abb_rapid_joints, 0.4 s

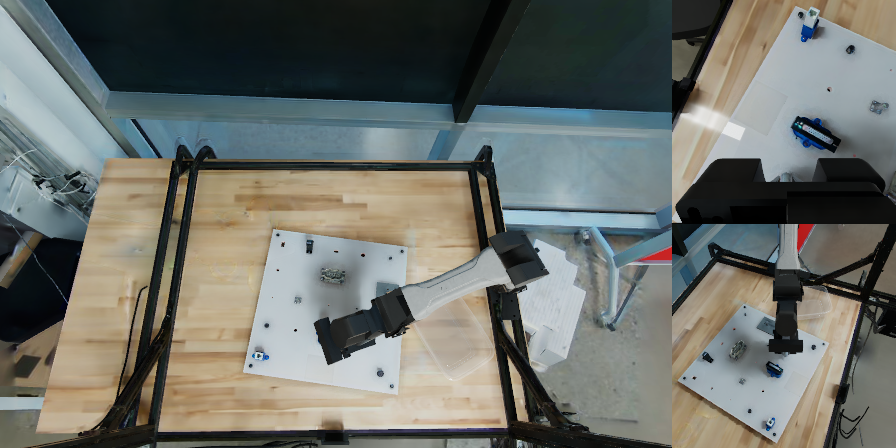R joints 20 114 84 -34 0 0, 413 148 62, 42 15 -90, 34 -94 1, 13. Camera 482 261 1052, -3 -39 -92, -100 1 3
MoveAbsJ [19.8,113.7,84.3,-34.2,0.2,0.0], vmax, fine, tool0;
g_MoveTo 13.4;

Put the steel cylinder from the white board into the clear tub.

MoveAbsJ [19.8,110.5,92.7,-45.3,0.3,0.0], vmax, fine, tool0;
g_MoveTo 0.0;
